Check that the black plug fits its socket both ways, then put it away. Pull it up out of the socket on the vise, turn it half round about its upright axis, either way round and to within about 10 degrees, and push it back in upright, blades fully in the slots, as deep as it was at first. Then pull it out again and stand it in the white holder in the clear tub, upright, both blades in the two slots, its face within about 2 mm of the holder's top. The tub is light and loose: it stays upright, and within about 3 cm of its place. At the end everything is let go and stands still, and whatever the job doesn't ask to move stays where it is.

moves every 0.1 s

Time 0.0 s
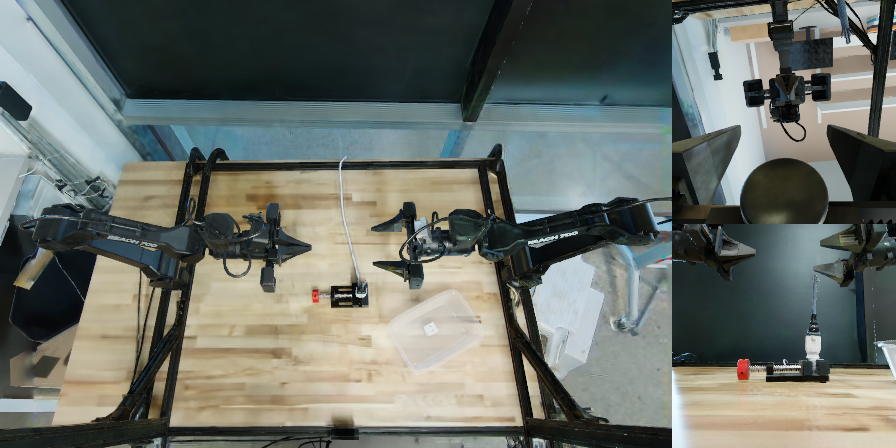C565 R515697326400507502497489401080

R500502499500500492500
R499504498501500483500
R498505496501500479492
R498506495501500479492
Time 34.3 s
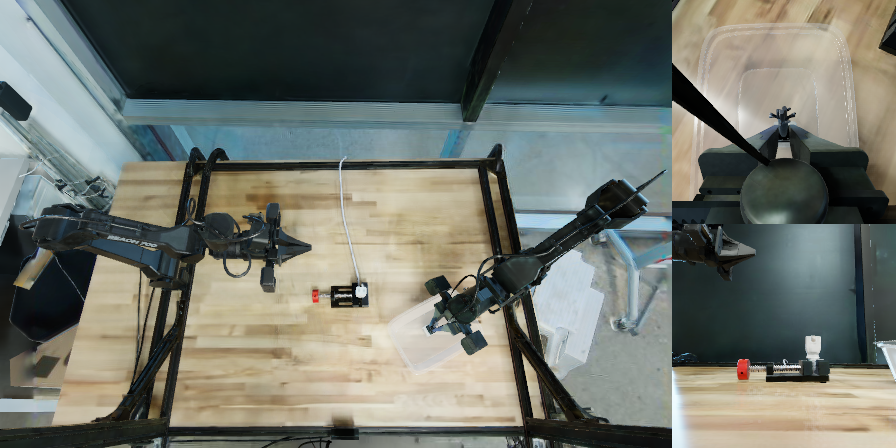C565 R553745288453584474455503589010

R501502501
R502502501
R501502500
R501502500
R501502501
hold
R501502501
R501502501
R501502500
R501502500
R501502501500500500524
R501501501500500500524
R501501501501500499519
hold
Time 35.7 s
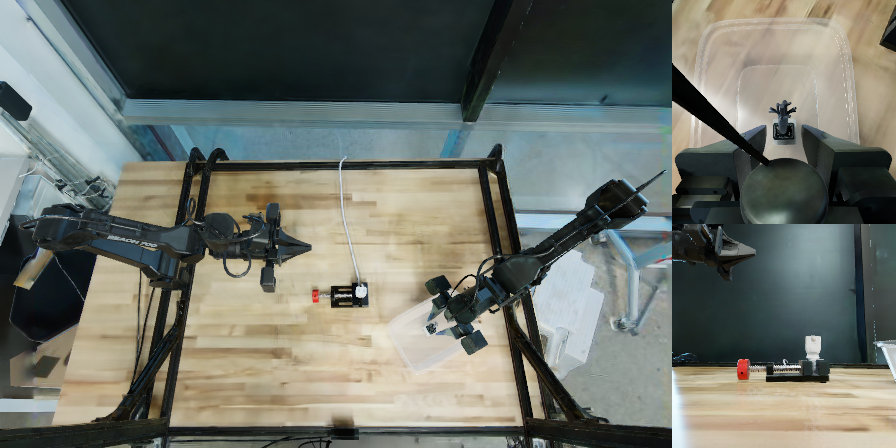C565 R554746289453585474455503589032

hold
hold
hold
R504492502500500500511
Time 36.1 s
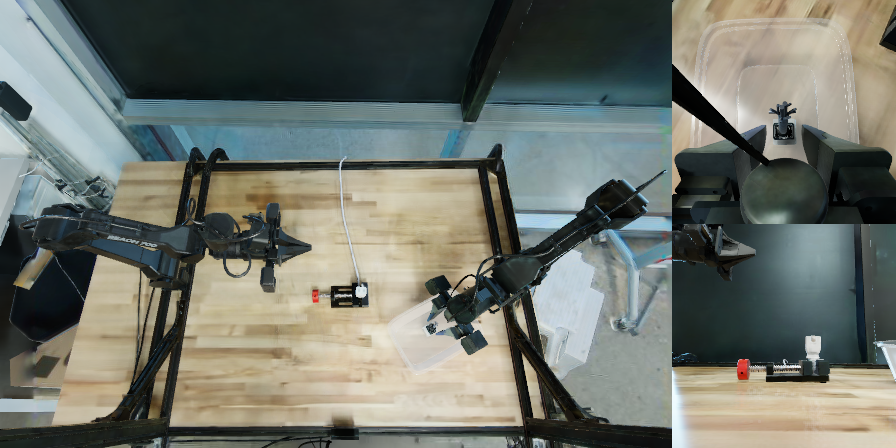C565 R554746289454585474455503589035

R508483504500500500511
R513470506499500501516
R516463508500500500511
R517459509500500500513
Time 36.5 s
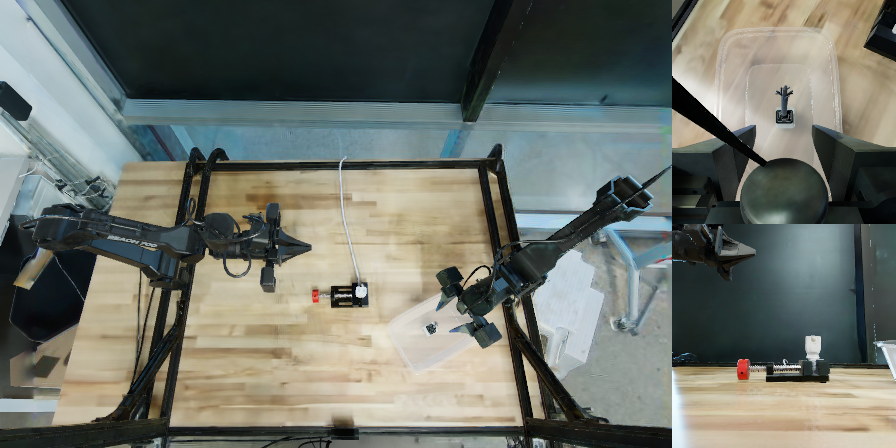C565 R559734291454585474455503589053

R517458509500500500507
R510474505
R503491502
hold
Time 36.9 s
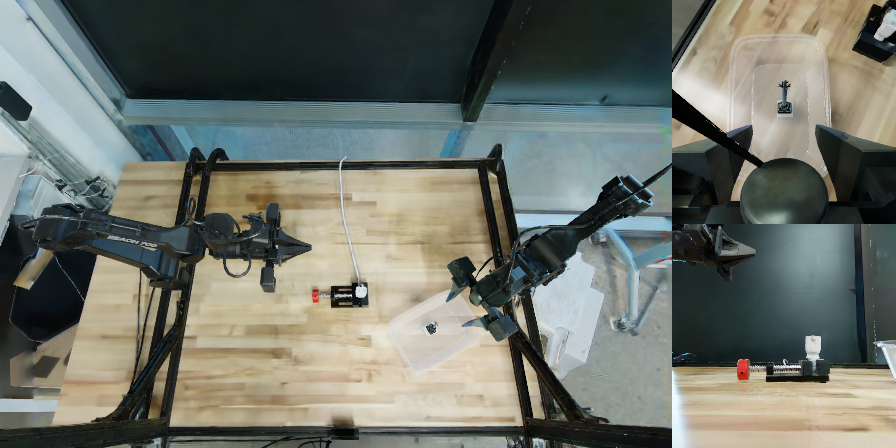C565 R563725293454585474455503589058

hold
hold
hold
hold
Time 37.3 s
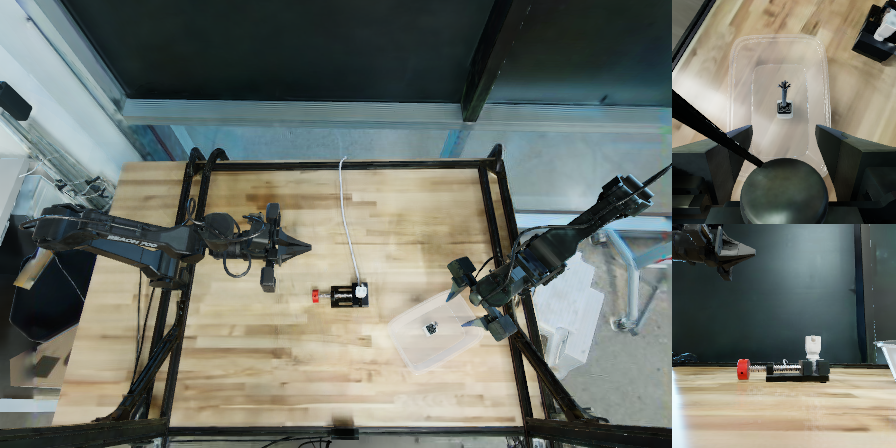C565 R563725293454585474455503589058

hold
hold
hold
hold
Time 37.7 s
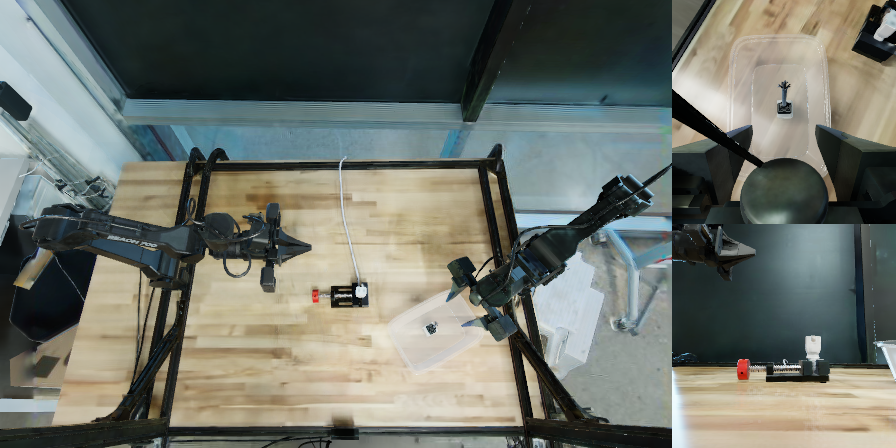C565 R563725293454585474455503589058

hold
hold
hold
hold
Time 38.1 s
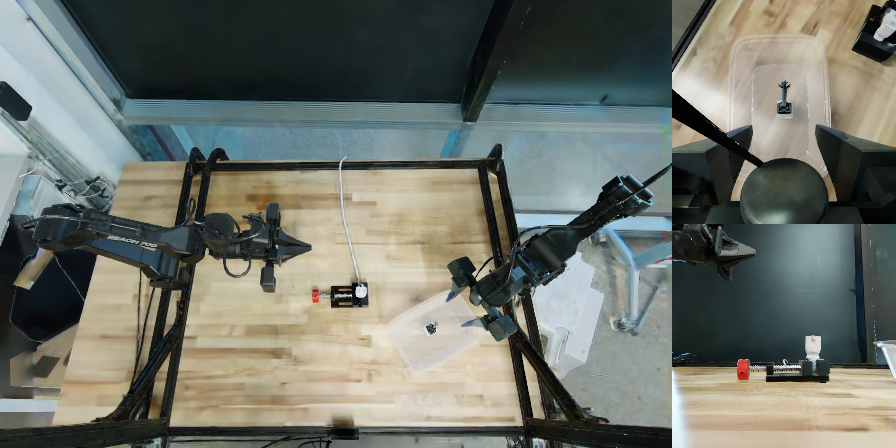C565 R563725293454585474455503589058

done
